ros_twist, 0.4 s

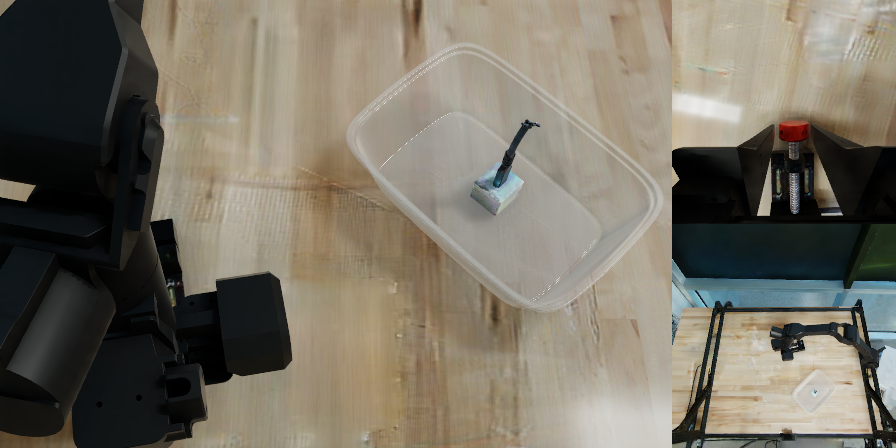R 490 -80 28, 25 2 -97, 19 -98 3, 42. Camera 637 38 556, -47 1 -88, -1 100 1

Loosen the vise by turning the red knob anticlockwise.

twist: {linear: {x: -0.001, y: 0.007, z: -0.003}, angular: {x: -0.69, y: -0.13, z: 0.00}}
gripper: {position: 0.042}
